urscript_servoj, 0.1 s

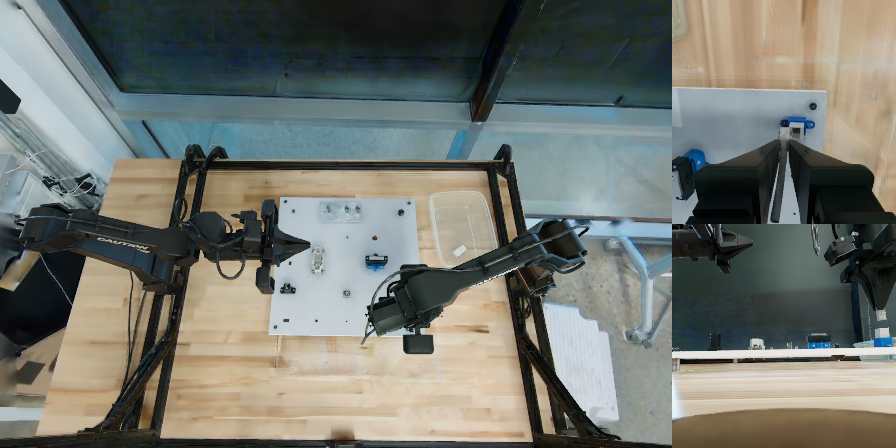R joints 20 106 84 -75 5 20, 303 91 107, -8 -12 -99, -1 99 -12, 8. Camera 474 304 1031, 1 -43 -91, -100 -1 0
servoj([0.3420, 1.8486, 1.4731, -1.3031, 0.0951, 0.3461])
rq_move(230)

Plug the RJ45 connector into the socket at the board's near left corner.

servoj([0.3504, 1.8669, 1.4803, -1.2941, 0.0923, 0.3554])
rq_move(255)
